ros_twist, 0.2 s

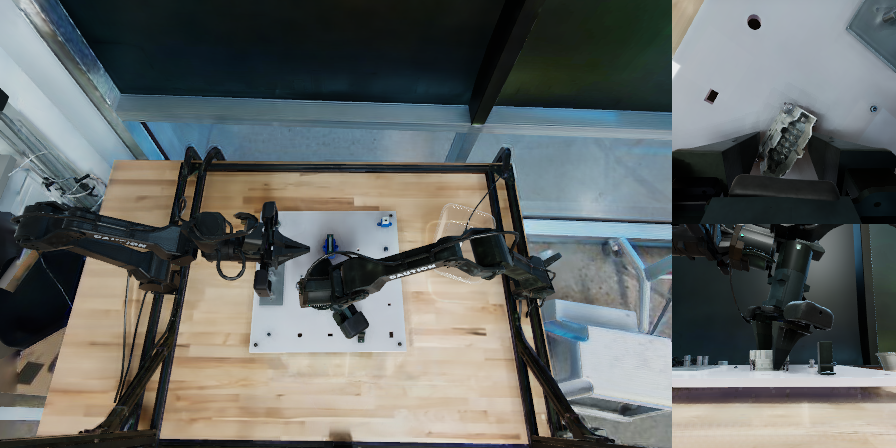R 493 42 48, 23 -7 -97, 53 -83 19, 44. Camera 476 293 1050, 0 -42 -91, -100 0 0

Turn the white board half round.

twist: {linear: {x: -0.052, y: -0.001, z: 0.010}, angular: {x: -0.04, y: 0.00, z: 0.64}}
gripper: {position: 0.000}
